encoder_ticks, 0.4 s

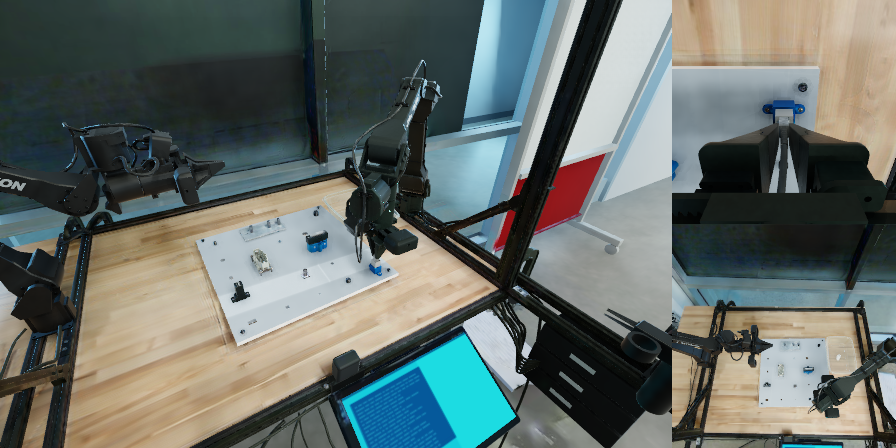R joints 36 103 76 -61 1 34, 271 193 81, 3 2 -100, -4 100 2, 8. Camera 640 670 536, -41 -74 -53, -88 48 0
2454,3221,2913,1356,2055,2430,8

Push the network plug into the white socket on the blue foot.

2453,3222,2889,1385,2055,2432,0
